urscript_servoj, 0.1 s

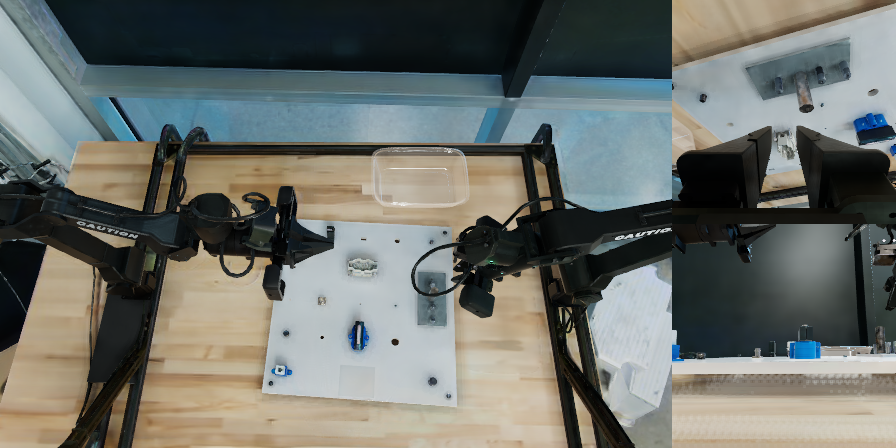R joints 5 58 42 -45 7 22, 247 3 136, 47 -7 -88, 29 95 8, 19. Camera 453 326 1033, 3 -43 -90, -100 -3 -2
servoj([0.0934, 1.0181, 0.7344, -0.7929, 0.1198, 0.3779])
rq_move(194)

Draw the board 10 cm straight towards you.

servoj([0.3304, 1.1155, 0.7381, -0.7142, 0.1934, 0.3809])
